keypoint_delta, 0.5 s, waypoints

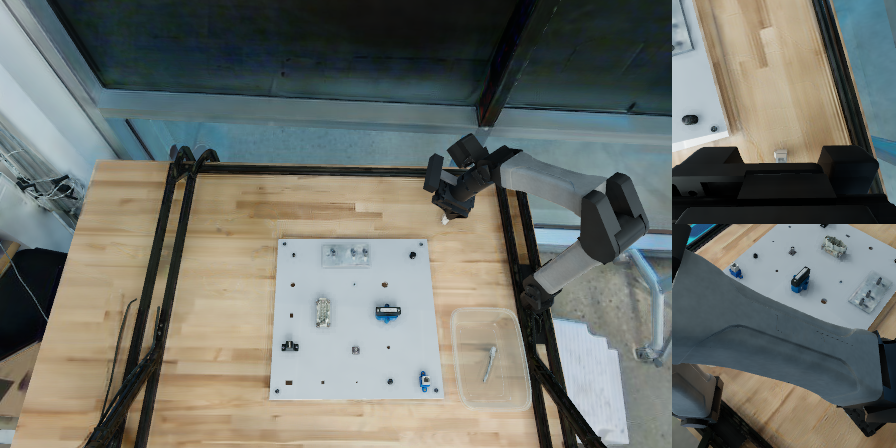R 325 991 522, -34 94 8, 26 1 97, 35. Camera 1039, 2 90 44, 100 -2 0

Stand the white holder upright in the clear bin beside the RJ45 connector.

R496516499502500495504500504
